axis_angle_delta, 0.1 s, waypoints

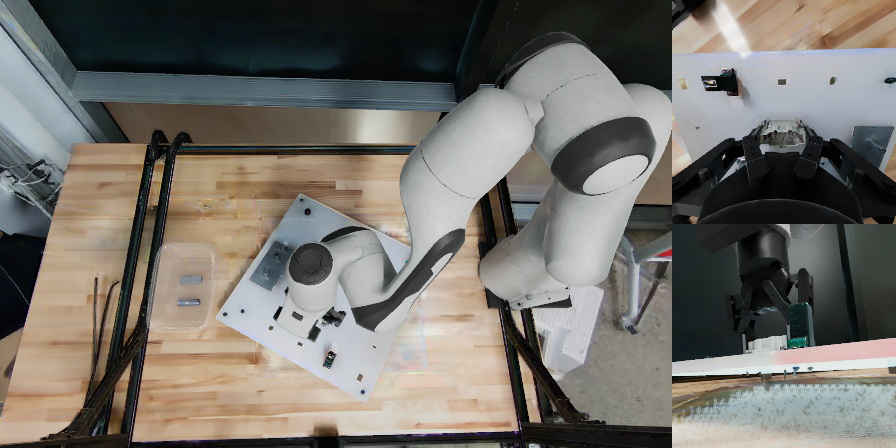R 481 105 71, -2 2 -100, 87 -50 -3, 61. Camera 476 314 1041, -4 -40 -91, -100 2 4

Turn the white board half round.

position: -1.6 -3.0 0.5; rotation: -0.03 -0.02 -1.00 27.2; gripper: 2.1
